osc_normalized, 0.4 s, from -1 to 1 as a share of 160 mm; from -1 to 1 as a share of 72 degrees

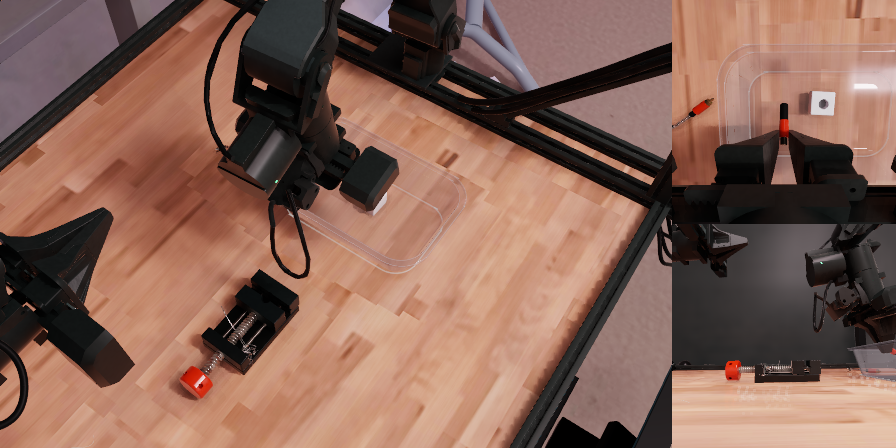R 264 20 58, -23 -1 -97, 1 100 -1, 9. Camera 690 336 740, -46 -32 -83, -57 82 0

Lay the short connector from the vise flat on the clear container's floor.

[0.005, -0.004, -0.173, 0.005, 0.043, 0.006, 1.00]
